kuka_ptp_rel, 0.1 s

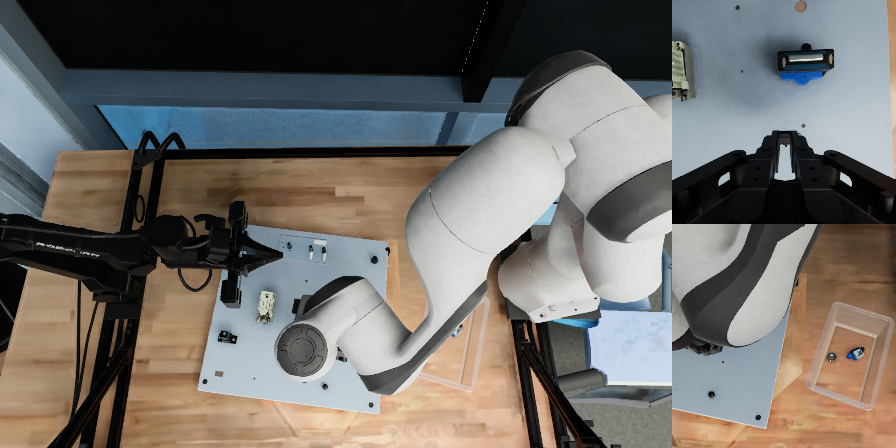R joints 1 17 19 -132 -22 141 93, 479 158 105, -3 -16 -99, -98 19 0, 10. Camera 450 305 1070, -1 -40 -92, -100 0 1

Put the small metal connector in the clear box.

PTP_REL {A1 0.17, A2 -1.90, A3 0.56, A4 -2.43, A5 0.50, A6 0.55, A7 0.92}
GRIP(0.2)
